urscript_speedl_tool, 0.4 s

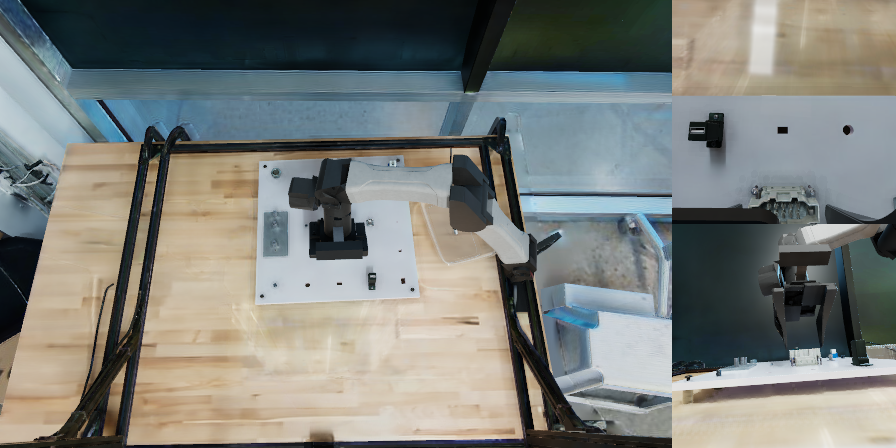R -7 993 363, 1 89 -46, -100 -1 -4, 72. Camera 1069, -1 92 39, 100 1 0

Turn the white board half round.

speedl(in_tool([-0.014, -0.002, 0.029, 0.00, 0.00, 0.00]), a=5)
rq_move(5)
